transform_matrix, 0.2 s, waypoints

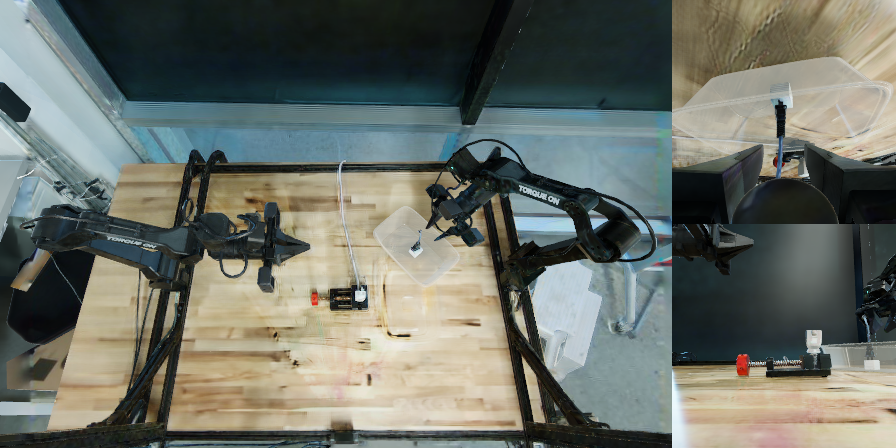R 220 -105 101, 57 33 -75, -48 88 2, 36. Camera 468 305 1019, 1 -43 -90, -100 -1 -1
matrix: -0.667 -0.483 0.568 0.220 -0.350 0.875 0.333 -0.105 -0.658 0.023 -0.753 0.101; gripper: 0.036

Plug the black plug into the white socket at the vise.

matrix: -0.668 -0.481 0.568 0.224 -0.347 0.876 0.334 -0.102 -0.659 0.026 -0.752 0.092
